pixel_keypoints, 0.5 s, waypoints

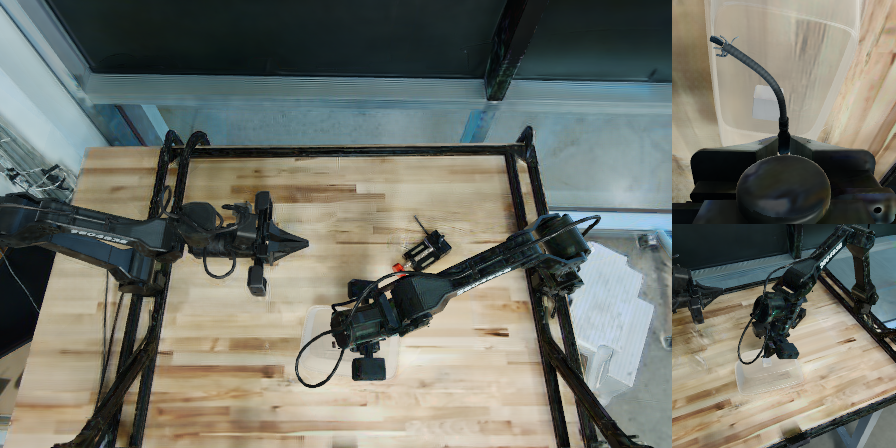R 29 227 918, -40 41 82, 4 90 -43, 10. Camera 1030, -2 -43 -90

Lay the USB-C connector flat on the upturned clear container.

R533656530508652535505688527
